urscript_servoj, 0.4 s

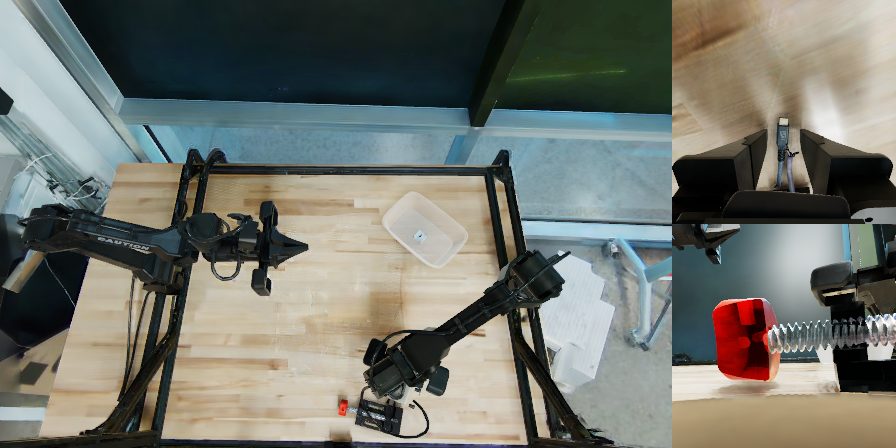R joints 31 119 79 -48 -3 -36, 321 204 18, 1 7 -100, -92 38 2, 29. Camera 470 299 1047, 1 -43 -90, -100 -1 -1
servoj([0.5458, 2.0792, 1.3731, -0.8326, -0.0486, -0.6311])
rq_move(164)

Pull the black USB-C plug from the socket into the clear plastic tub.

servoj([0.5468, 2.0884, 1.3544, -0.8044, -0.0490, -0.6300])
rq_move(255)
